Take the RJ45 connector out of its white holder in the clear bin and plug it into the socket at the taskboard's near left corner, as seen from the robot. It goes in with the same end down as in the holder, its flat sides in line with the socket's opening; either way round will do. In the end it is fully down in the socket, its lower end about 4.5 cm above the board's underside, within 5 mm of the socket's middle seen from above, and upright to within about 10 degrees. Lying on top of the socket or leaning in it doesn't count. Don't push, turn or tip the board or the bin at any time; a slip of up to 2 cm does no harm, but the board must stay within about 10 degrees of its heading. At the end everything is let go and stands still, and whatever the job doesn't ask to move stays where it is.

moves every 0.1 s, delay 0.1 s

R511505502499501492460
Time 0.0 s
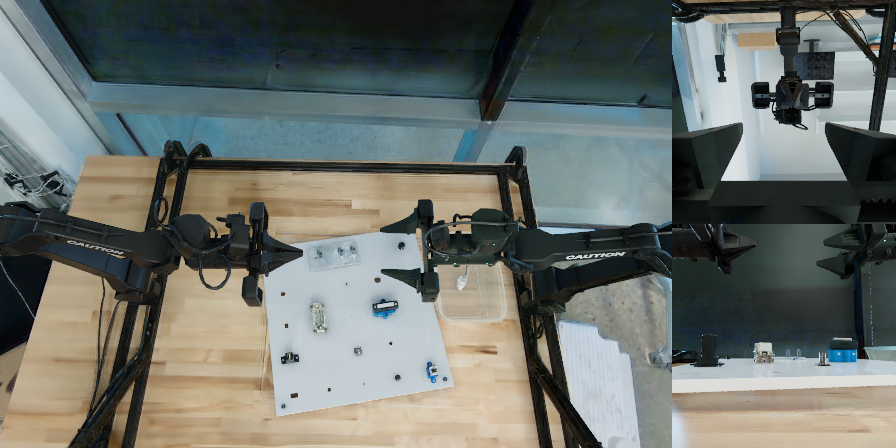C564 R520694331401511503497497400080

R523510503499501484460
R529512504498502480466
R529513504498502480486
R528512504498502480495
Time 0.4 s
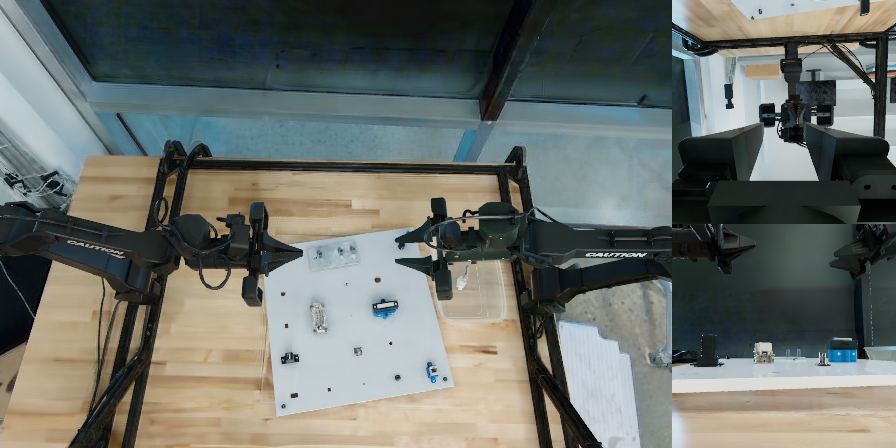C564 R529697332405531504494495400037

R528514504498502480500
R528513503499502480500
R528514503499502480500
R528514504498501480500
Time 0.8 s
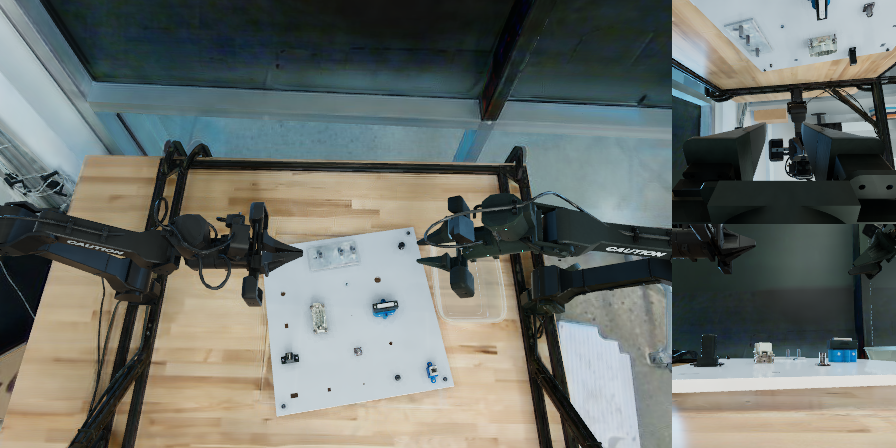C564 R541702333417556505490494401035

R528516504498502480500
R528516504498502480500
R527516503498502480500
R526517504498502480500
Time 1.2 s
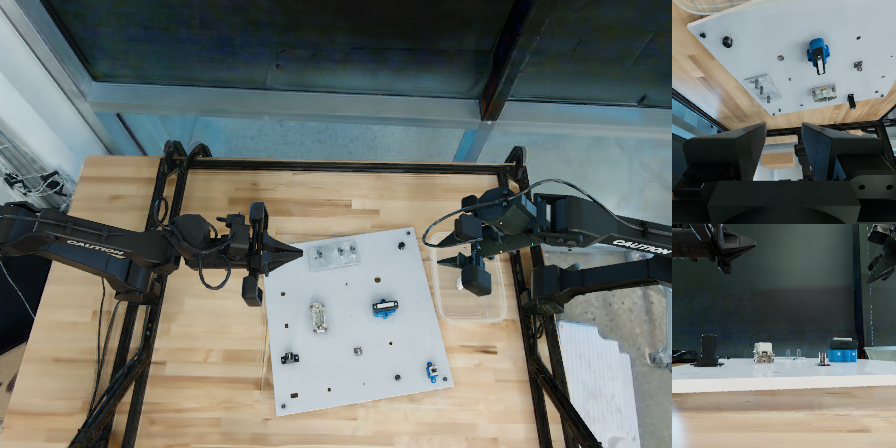C564 R552708335436577505486495401035

R527518503498501479500
R526519504498502479500
R525520503499502480500
R524521503499502480500
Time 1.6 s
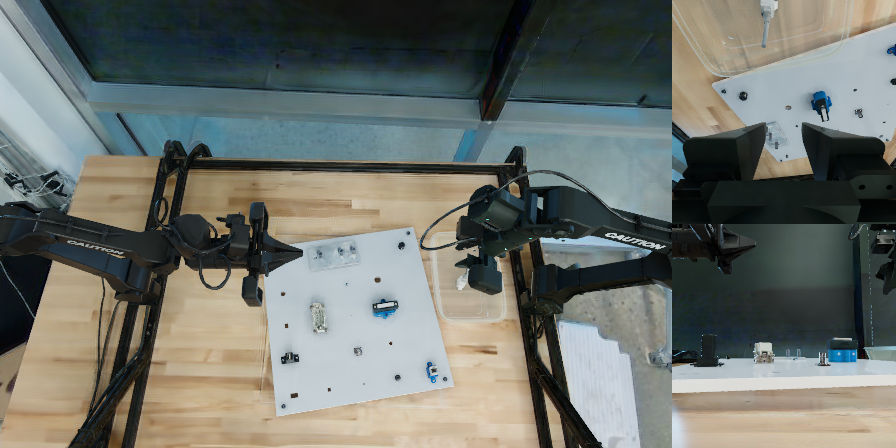C564 R563714336460592503483496402035

R523521503498501480500
R514513502499501488500
R510512501499501490500
R509515501499501489500
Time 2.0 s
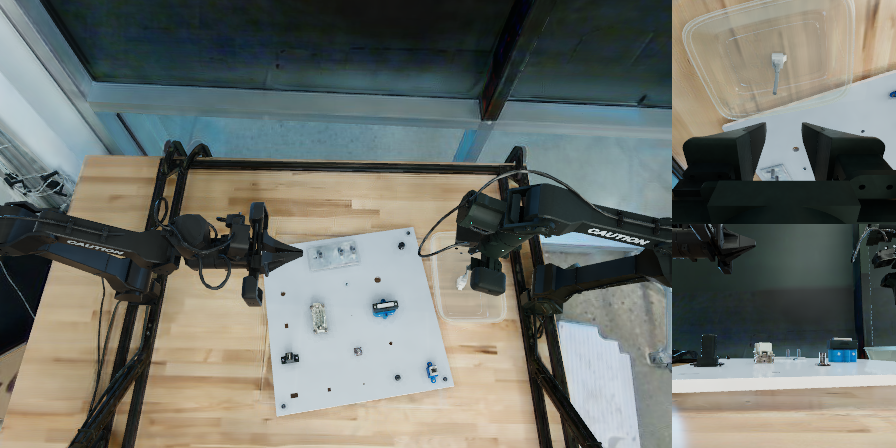C564 R570721336481598501481498402035

R511516502499501488500
R507510501500501492500
R504509501500500494500
R503509500500500495500
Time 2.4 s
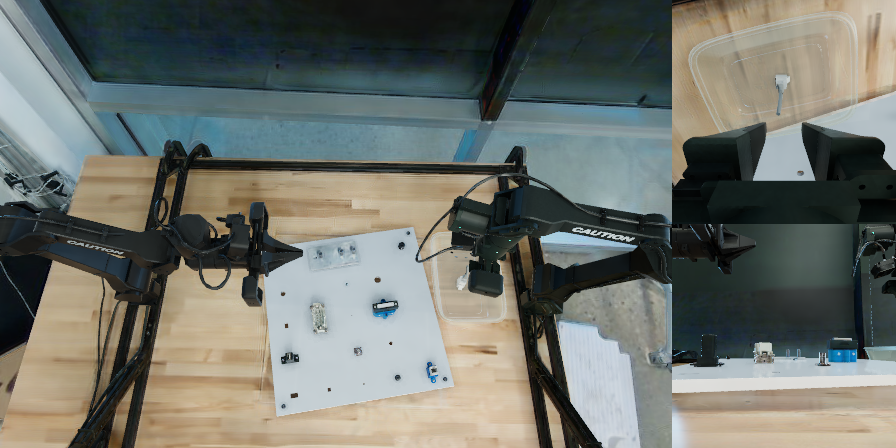C564 R574725337494600501479499402035

R503509500499500496500
R502507500
R502507501500501498500
R502507500500500497500
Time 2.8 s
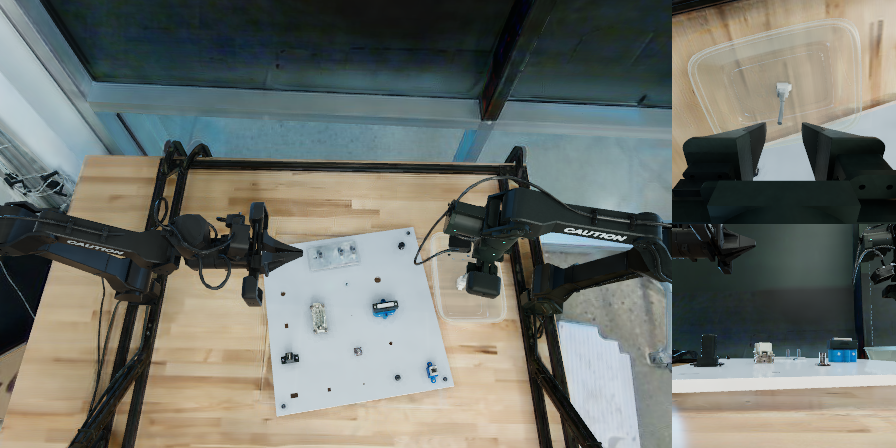C564 R575728337498600500479500402035

R502506500500500497500
R501505500
R501503500
hold
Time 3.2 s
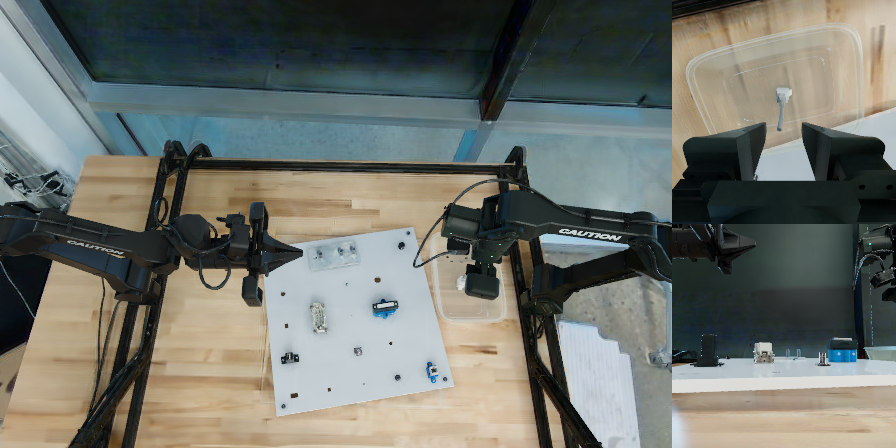C564 R575730336501600500479500402035

hold
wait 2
R499508501500497499500
R498516501500493499500
R499524501500494499495
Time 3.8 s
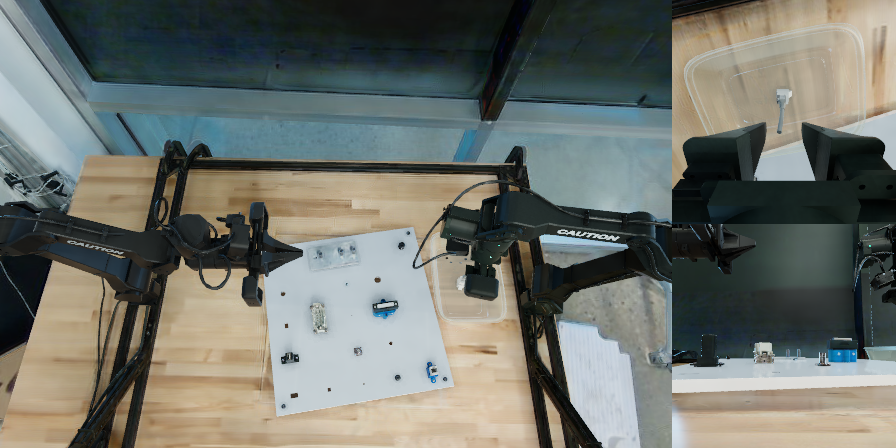C564 R575732337502600500481500402035

R499526501500497500495
R499521501
R500517500500500500495
R501515500500500500495
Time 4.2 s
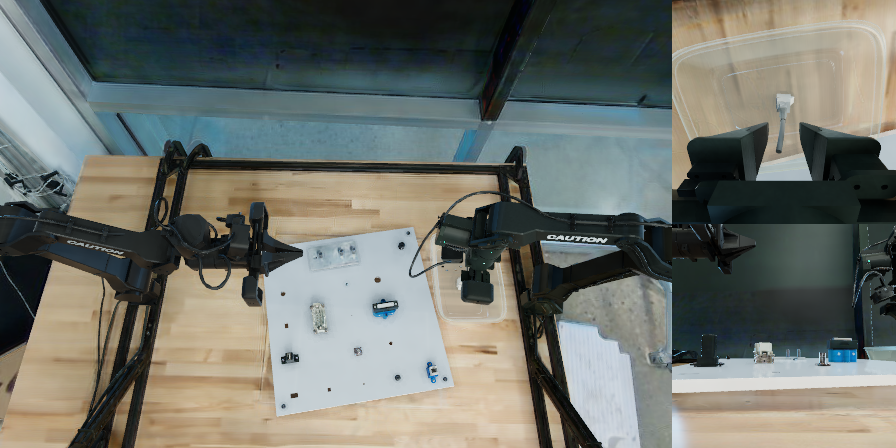C564 R575741337502600500486500401029

R501513500
R501511500
R500506500
R500506500
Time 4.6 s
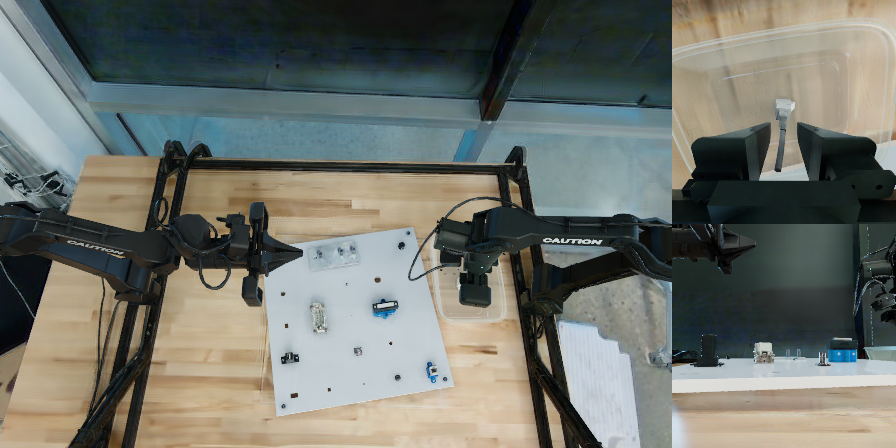C564 R575746337502600500485500401026

R500506500
R501507500
R500506500
R501504500
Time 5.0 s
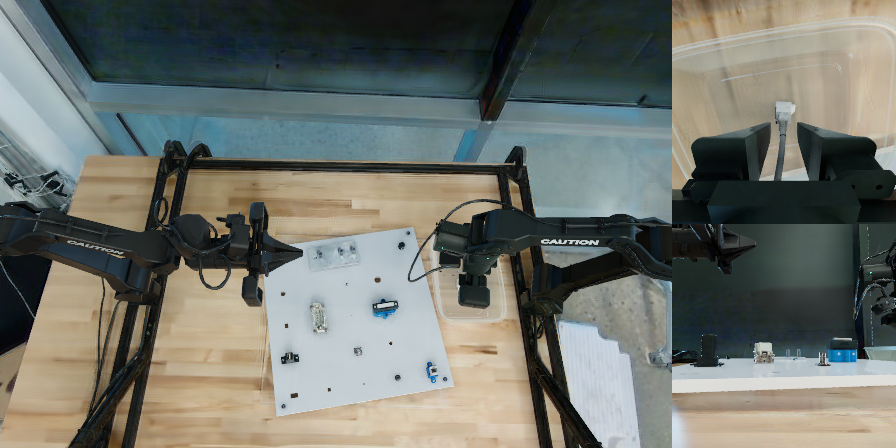C564 R576748337502600500485500401026

R501503500
R500503500
R500502499500500500475
R501501500500500499475
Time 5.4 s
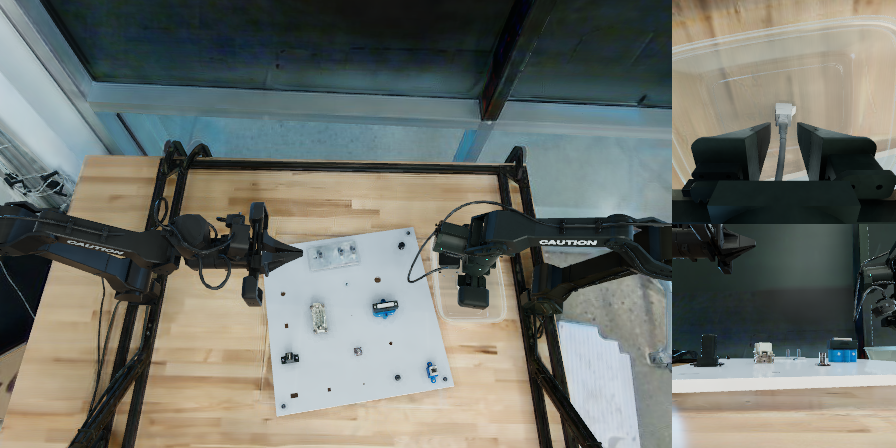C564 R576749337502600500485500401020

R501501500500500499487
R500501500500500500493
R500500500500500500493
R501501500500500500493
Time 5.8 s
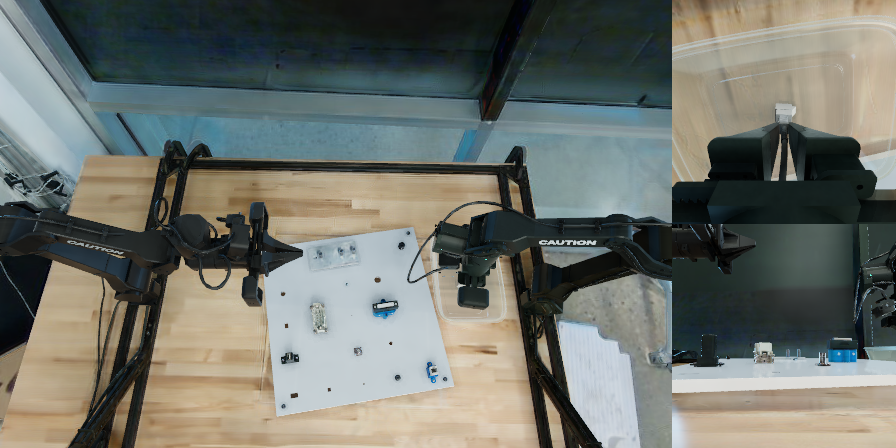C564 R576749337502600500486500401009

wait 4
R500498499
R500496499
R499492500
R499490500
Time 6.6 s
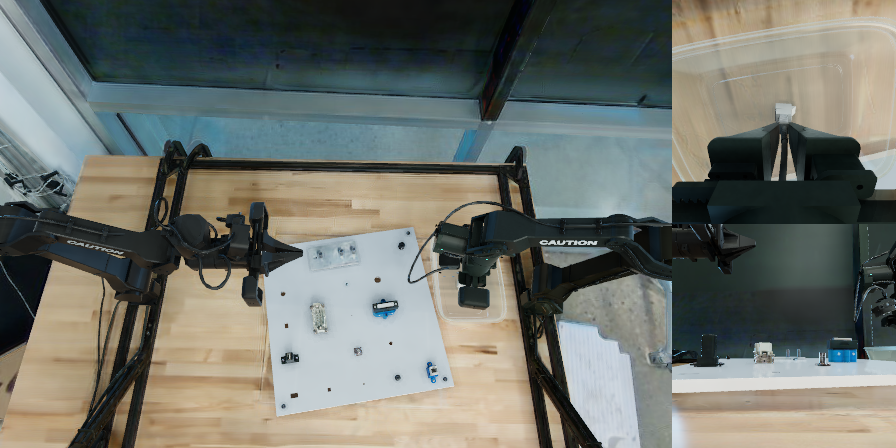C564 R576749337502600500486500401009

R497480496500498500493
R495471491500497500493
R491474482500496500493
R490483478
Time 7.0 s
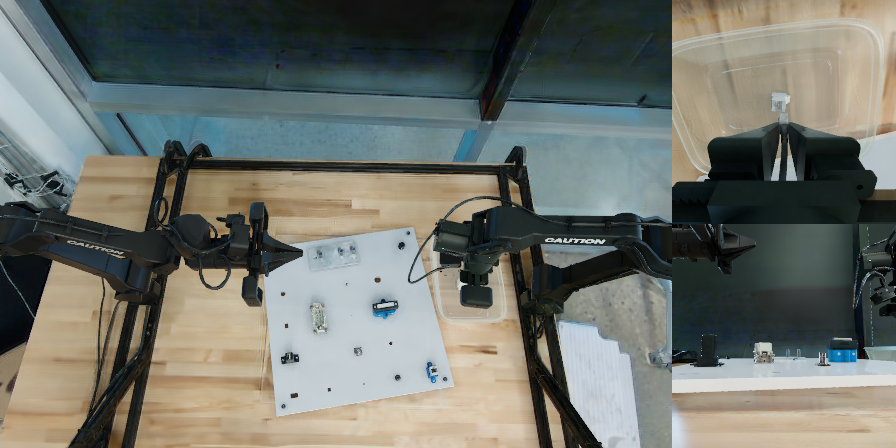C564 R574740334502600500489500401009

R489490480499498501493
R492492485499498501493
R494495487
R494497488500499500493
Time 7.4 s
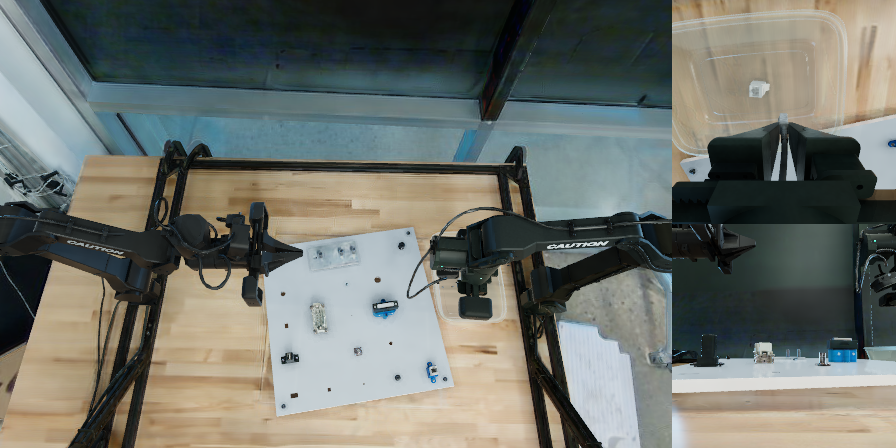C564 R570736327502600500492500400009

R495498490
R496498493
R497498494500499500493
R497499495
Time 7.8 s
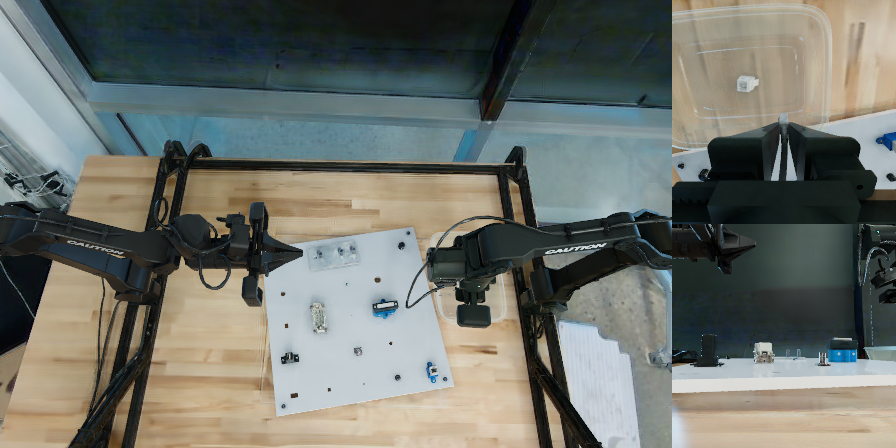C564 R569736324502600500493500400009

R497499495
R497499495
R497498495
R498499497
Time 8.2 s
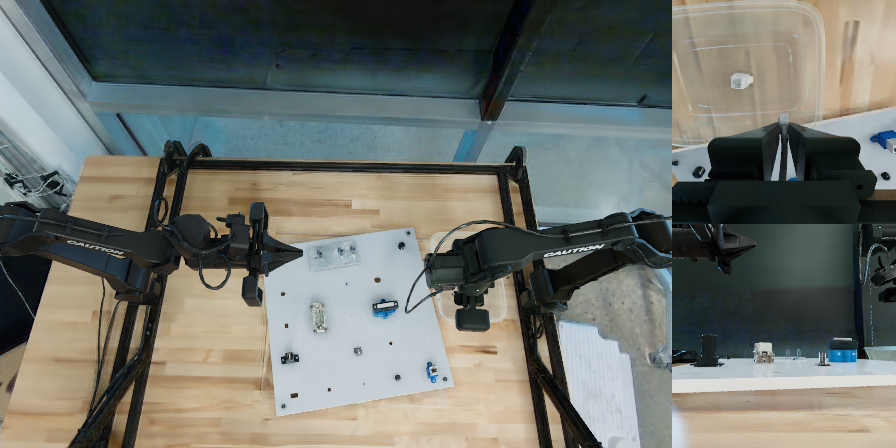C564 R568735322502600500494500400009

hold
hold
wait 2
R493499488502497499493
R486500476505494497493
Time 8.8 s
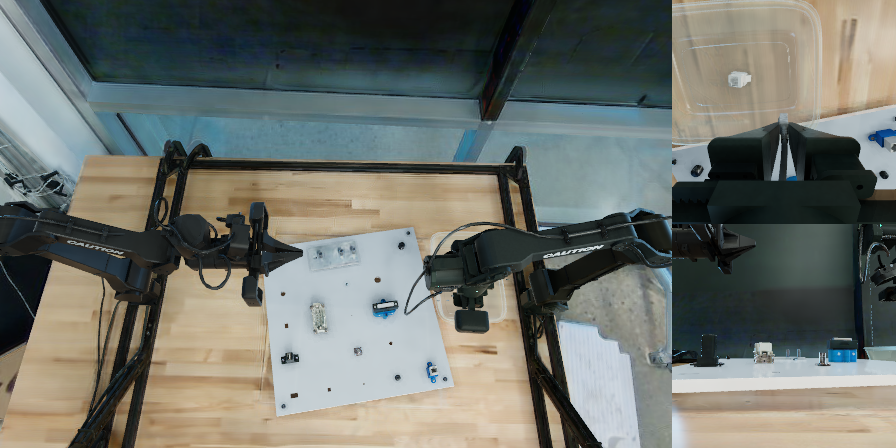C564 R567735321503600500495501400009

R482499469506493496493
R481499469506495495493
R483499471506495495493
R483500471506494496493
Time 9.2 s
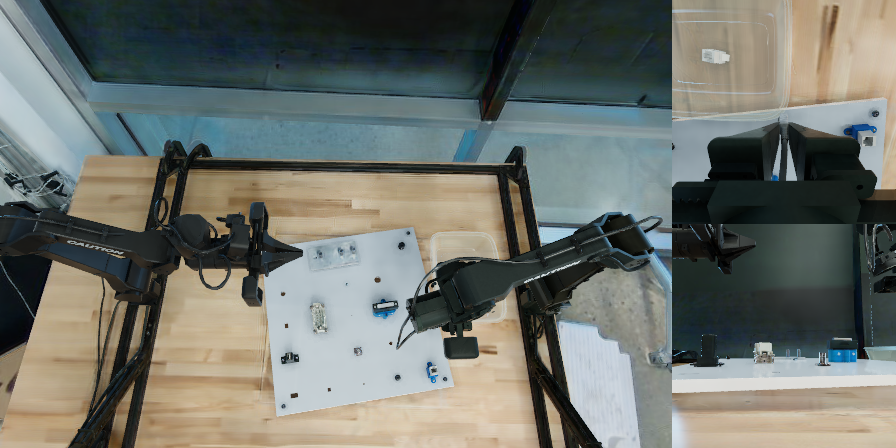C564 R560735309508599509503509400009

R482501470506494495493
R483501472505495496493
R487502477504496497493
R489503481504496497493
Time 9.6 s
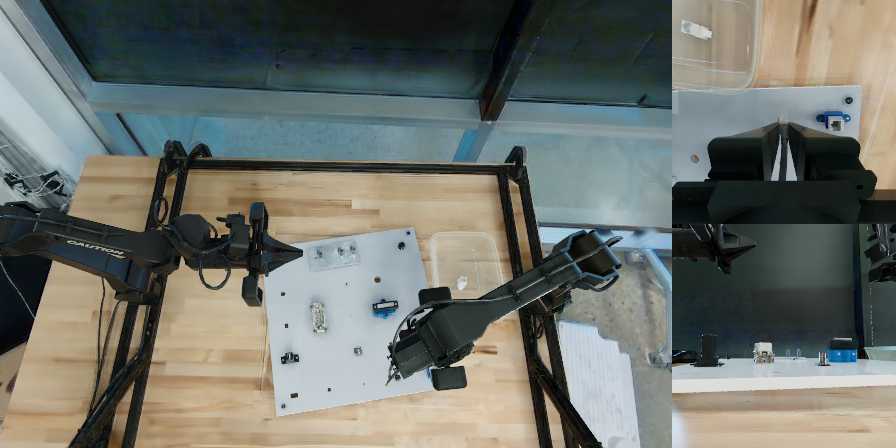C564 R553736298513598517512515402009

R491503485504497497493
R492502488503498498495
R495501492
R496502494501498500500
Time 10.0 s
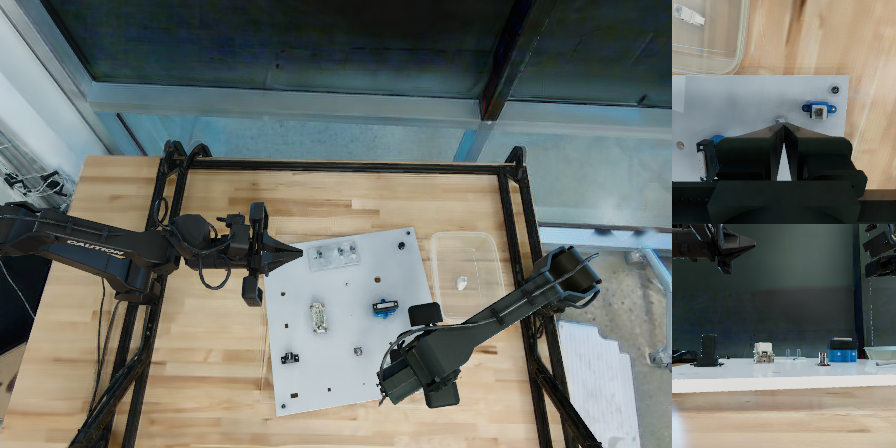C564 R549737293515596522516519403000

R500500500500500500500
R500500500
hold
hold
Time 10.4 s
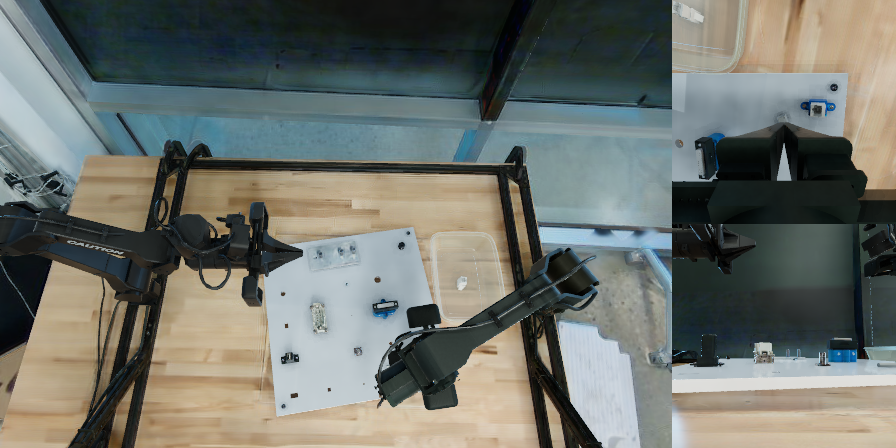C564 R549737292515596522516520403000

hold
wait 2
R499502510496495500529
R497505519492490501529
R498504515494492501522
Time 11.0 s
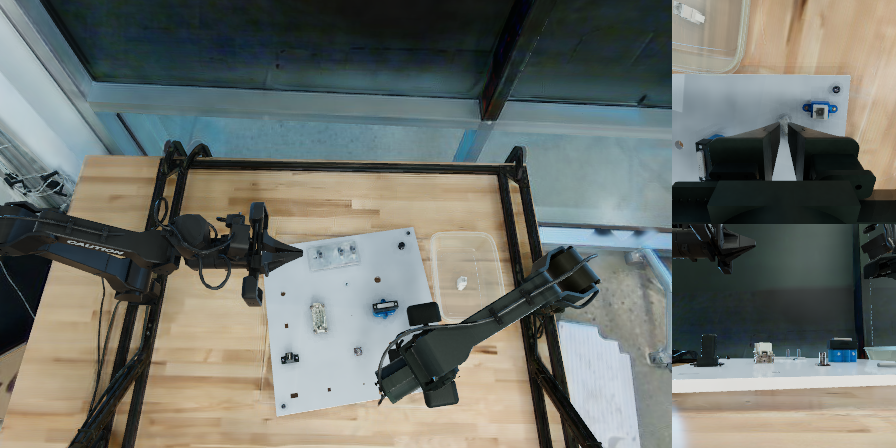C564 R549738294515597520519517403016

R498503512495493501500
R499503513495494500500
R499504515495493500500
R499503510496495501500
